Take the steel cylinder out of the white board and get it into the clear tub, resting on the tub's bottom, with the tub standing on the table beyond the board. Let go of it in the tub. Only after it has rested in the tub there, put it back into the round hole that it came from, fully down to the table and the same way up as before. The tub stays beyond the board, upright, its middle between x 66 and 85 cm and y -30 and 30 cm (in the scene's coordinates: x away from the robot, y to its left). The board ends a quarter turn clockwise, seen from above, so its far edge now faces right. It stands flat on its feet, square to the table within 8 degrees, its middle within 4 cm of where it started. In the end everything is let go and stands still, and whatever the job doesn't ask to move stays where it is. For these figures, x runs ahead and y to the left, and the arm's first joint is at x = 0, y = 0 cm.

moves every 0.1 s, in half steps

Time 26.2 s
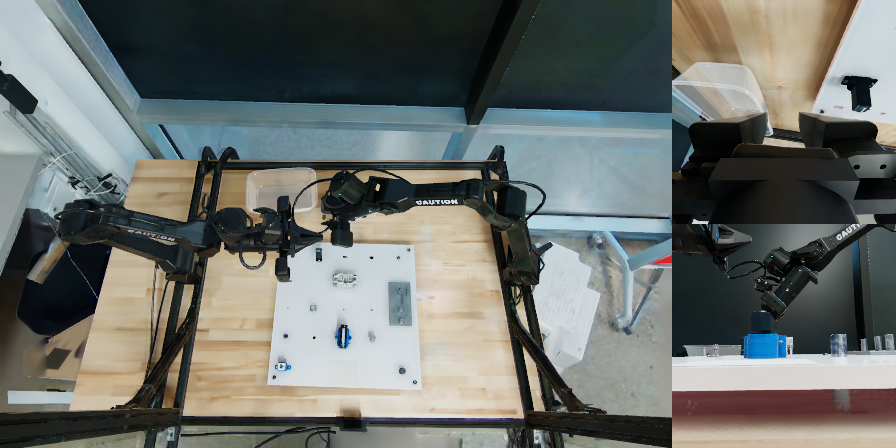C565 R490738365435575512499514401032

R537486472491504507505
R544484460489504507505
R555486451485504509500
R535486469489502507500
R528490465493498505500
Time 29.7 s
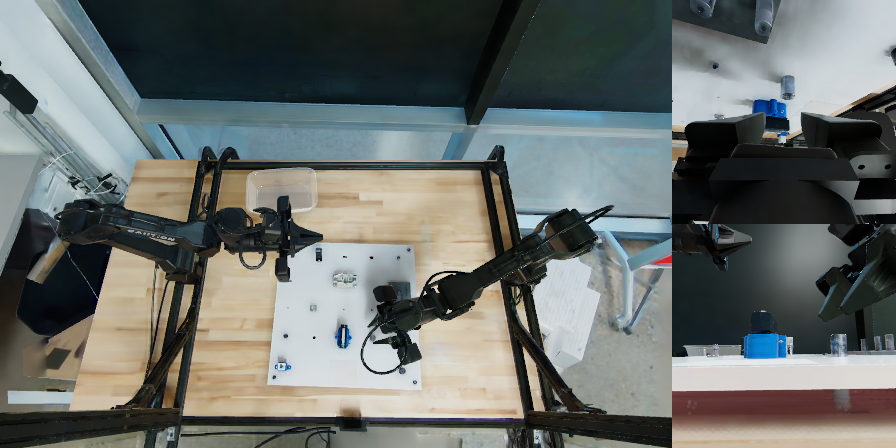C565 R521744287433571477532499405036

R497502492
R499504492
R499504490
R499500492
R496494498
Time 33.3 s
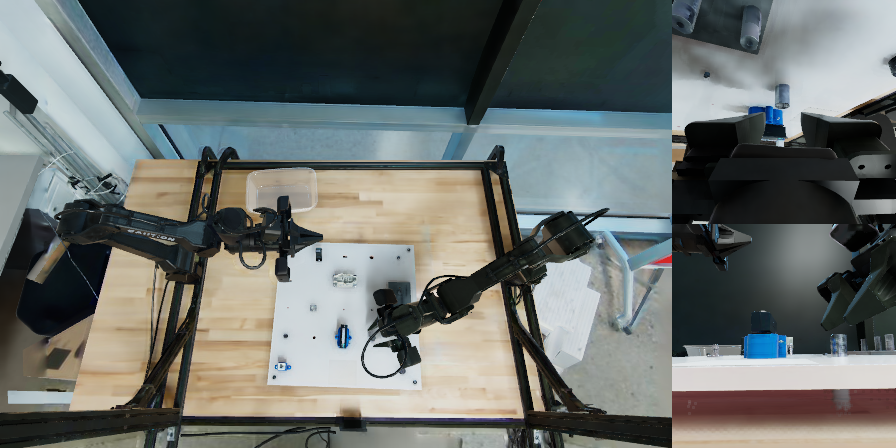C565 R521747286433571477532500405036

R496502502
R496504500
R496504500
R496504500
R496504500
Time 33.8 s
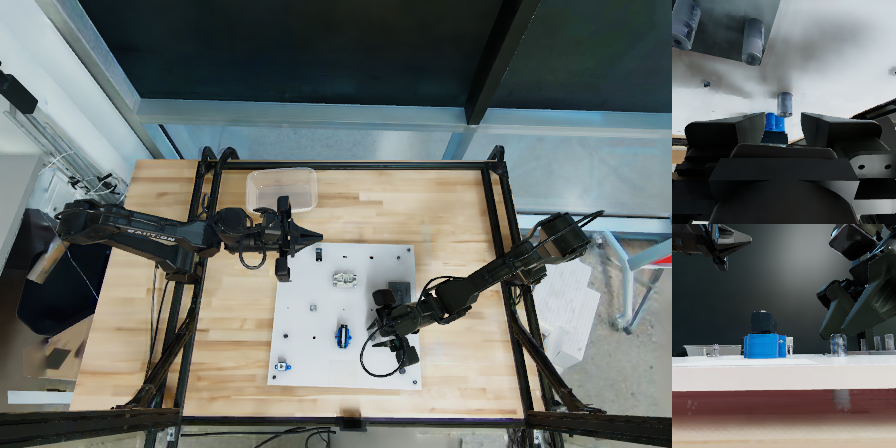C565 R521750287433571477531499405036

R498506500
R498506498
R496504498
R496504498
R498506498
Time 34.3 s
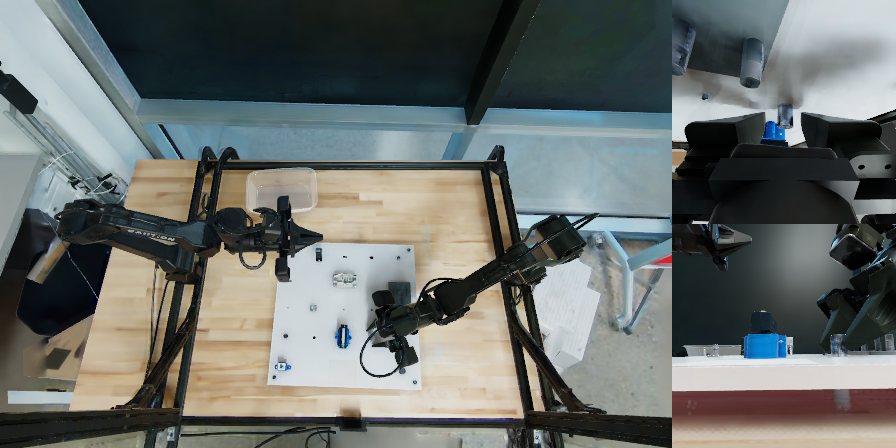C565 R521753287433571477531499405036

R498506498
R498504498
R498506498
R496506498
R500500500
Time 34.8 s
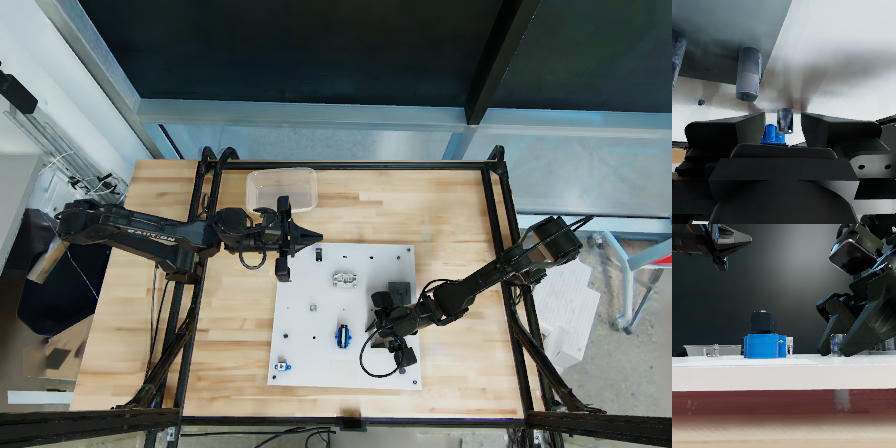C565 R520754286432569477531499405036

R500500500
R500500498
R500496498
R500494500
R500496500
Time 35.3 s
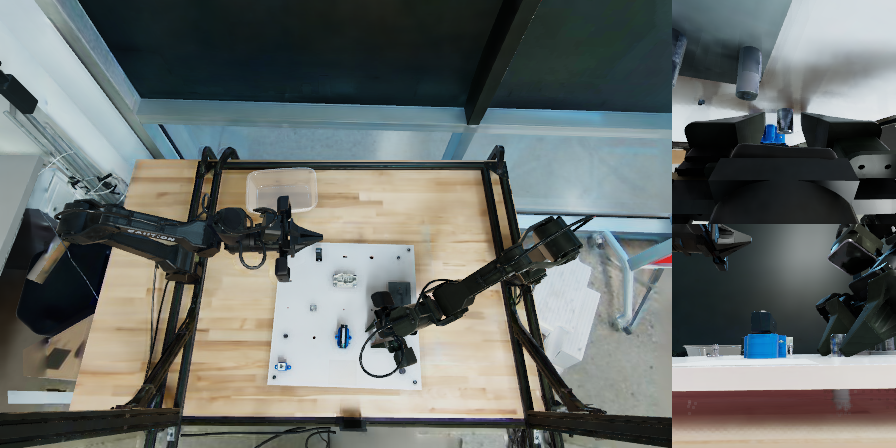C565 R520754286432570477532499405036

hold
hold
R502490500500498500494
R502484502502496500494
R500486502502498502466
R496488500500500504469
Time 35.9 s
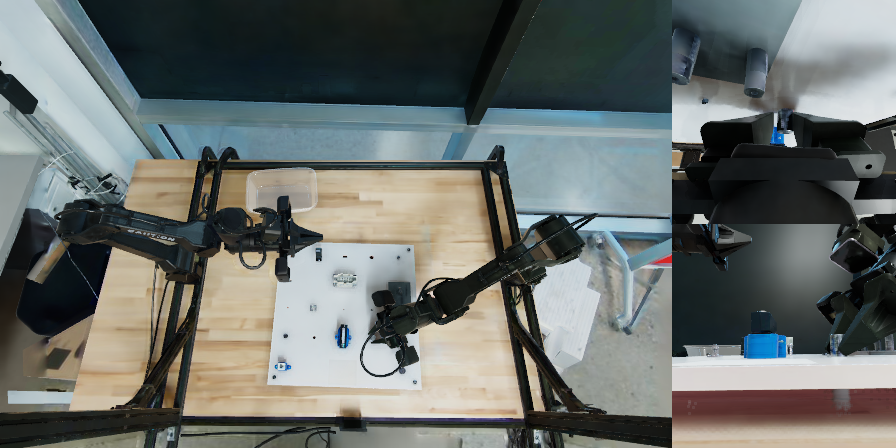C565 R521754287434571477534500406017

R496490500500500502482
R496492502500500502485
R496492500498500504486
R496492500498500502486
R496484500
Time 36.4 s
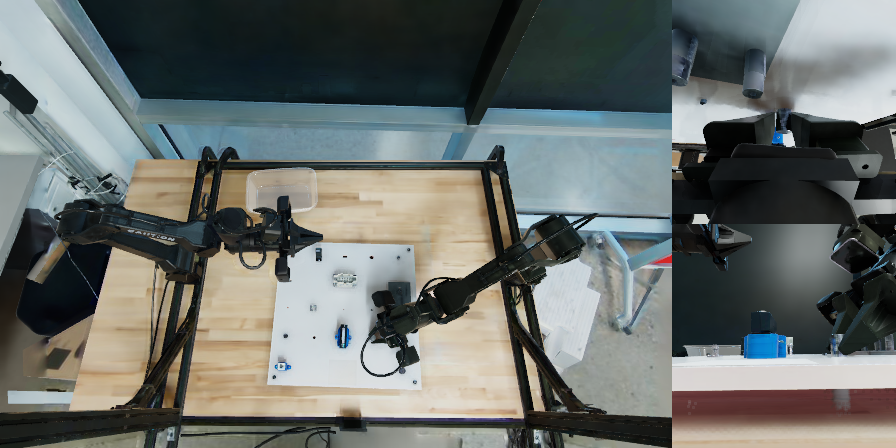C565 R521753287434571476534499406016

R496476500
R496464500
R496458500
R496454500
R494452499
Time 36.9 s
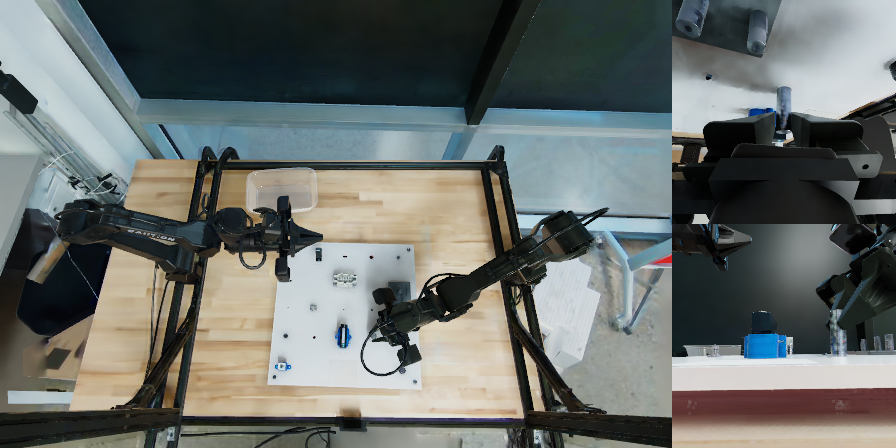C565 R521746287434572476534499406016

R494448499
R496448498
R496464498
R496482498
R496492500
